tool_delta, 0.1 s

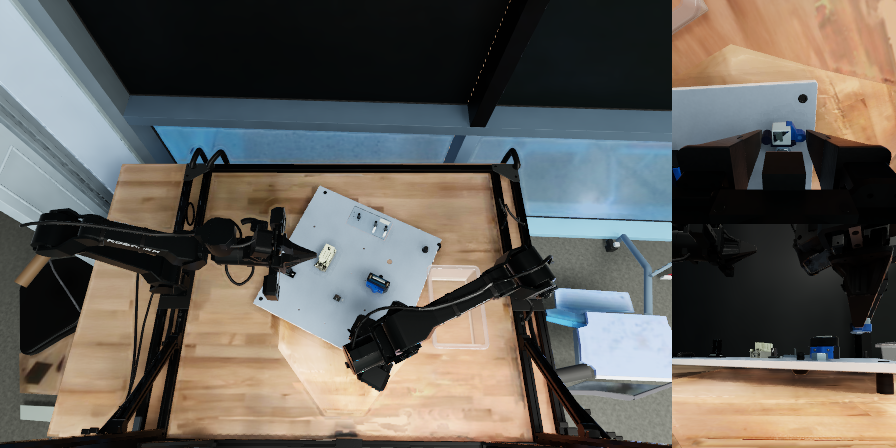R 102 976 135, -6 100 3, -47 0 -88, 42. Camera 1056, -1 91 42, 100 1 0

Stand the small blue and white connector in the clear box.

R520475496499500490458
